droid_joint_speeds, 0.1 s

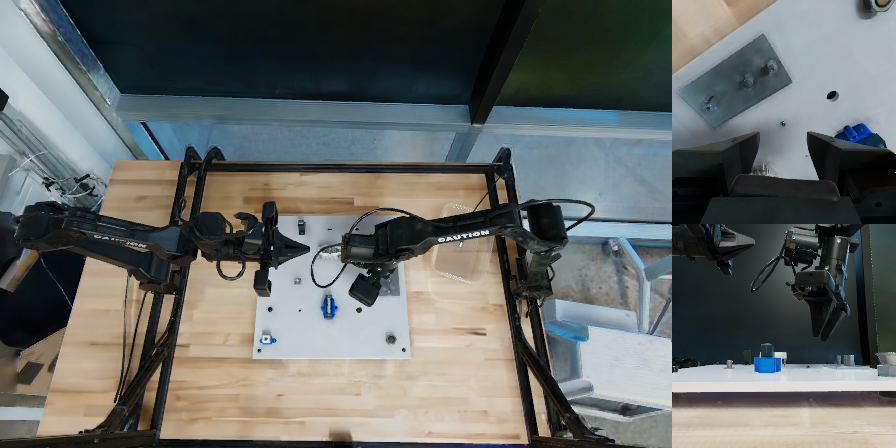R joints -1 107 81 -51 1 29, 394 -11 97, 19 0 -98, 50 86 10, 45. Camera 476 293 1050, 0 -42 -91, -100 0 0

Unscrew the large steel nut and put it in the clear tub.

[0.19, -0.03, -0.05, -0.04, 0.10, 0.88, 0.44]
